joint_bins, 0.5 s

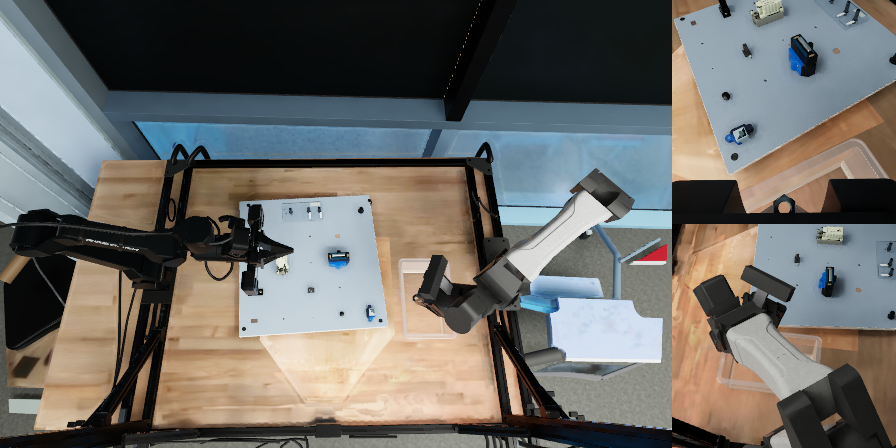R joints 39 67 38 -33 39 53, 238 88 107, 67 -27 -69, -40 -91 -4, 16. Camera 458 304 1078, -1 -39 -92, -100 0 1

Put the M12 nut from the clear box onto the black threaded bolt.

84 139 132 185 67 24 0
